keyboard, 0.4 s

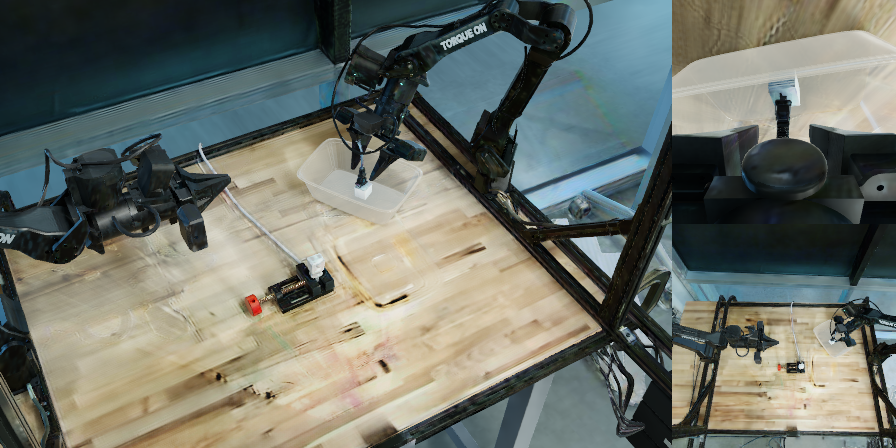R 57 971 1110, -39 82 -42, 74 1 -68, 43. Camera 1034, 0 71 70, 100 0 0

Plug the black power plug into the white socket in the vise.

> a3 f8 s3 x2
